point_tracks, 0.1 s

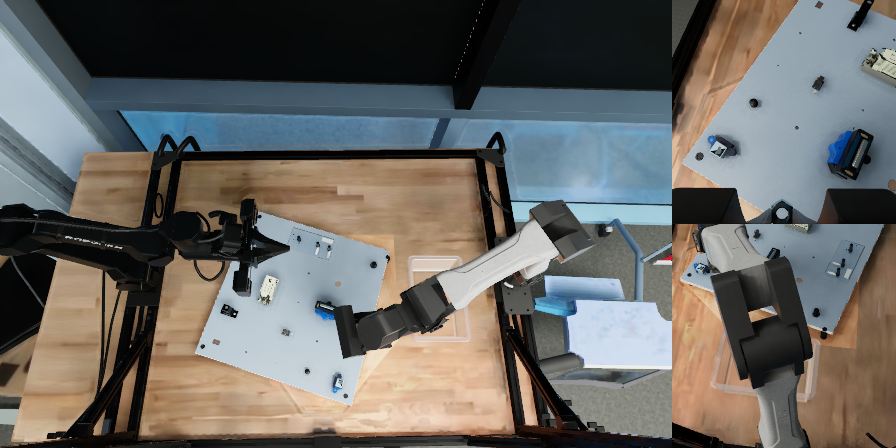R 56 247 937, -60 40 69, -20 -91 35, 16. Camera 1069, 1 -39 -92
0: (400.5, 324.6, 0.854)
1: (363.6, 346.2, 0.931)
2: (359.9, 329.5, 0.944)

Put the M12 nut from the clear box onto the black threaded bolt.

0: (381.6, 329.8, 0.844)
1: (345.4, 349.2, 0.922)
2: (343.2, 339.9, 0.930)
